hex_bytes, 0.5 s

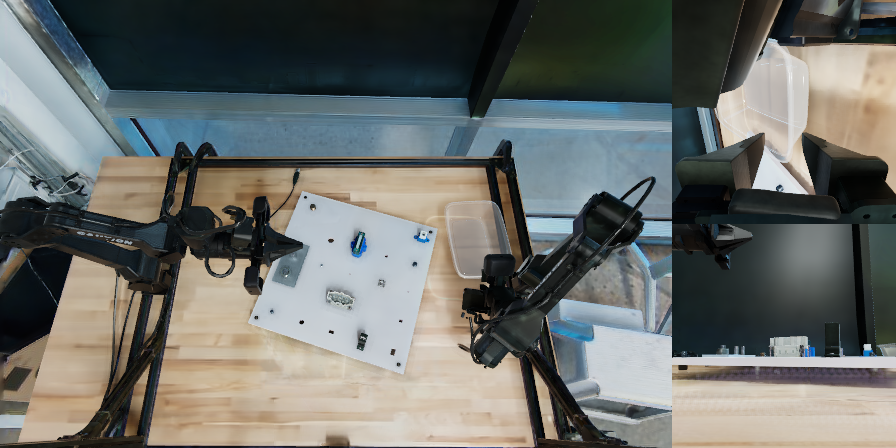R 345 927 298, -1 71 71, 1 71 -71, 36. Camera 1009, -1 90 43, 100 1 0

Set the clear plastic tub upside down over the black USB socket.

7F084789F7E38197E99F7
